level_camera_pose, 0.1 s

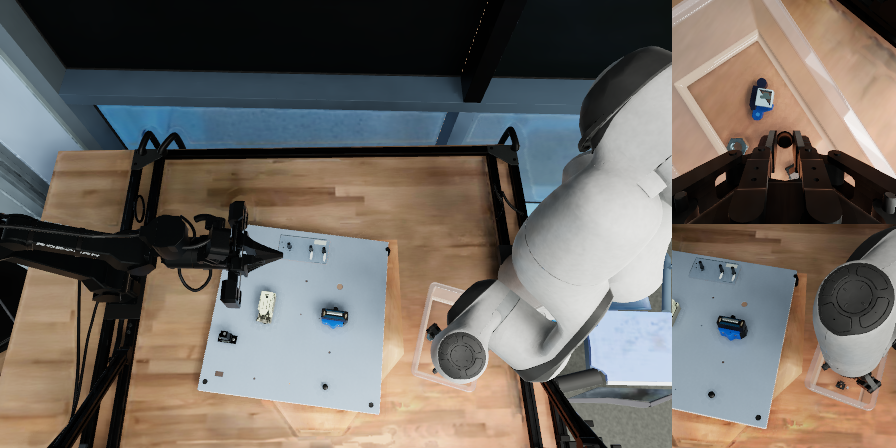R 256 1035 155, 19 97 17, 64 0 -76, 15. Camera 1070, 1 92 40, 100 -1 0
R564759289519597517564500424015

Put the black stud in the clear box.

R564761289519597517564501424000
